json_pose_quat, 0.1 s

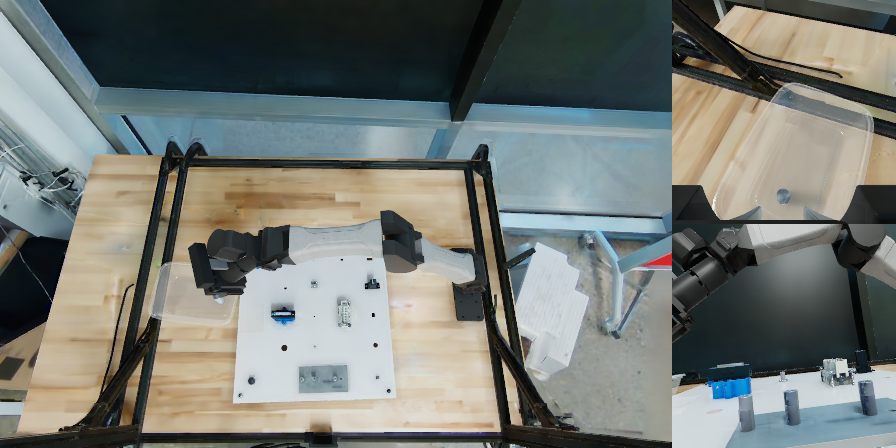R 629 40 107, 72 26 -64, 34 -94 -1, 36. Camera 378 291 1063, -3 -40 -91, -100 0 3
{"arm": {"position": [0.629, 0.040, 0.107], "rotation": [0.076, -0.892, -0.153, -0.418], "gripper": 0.036}}

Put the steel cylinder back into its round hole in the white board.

{"arm": {"position": [0.637, 0.043, 0.080], "rotation": [0.075, -0.893, -0.154, -0.417]}}
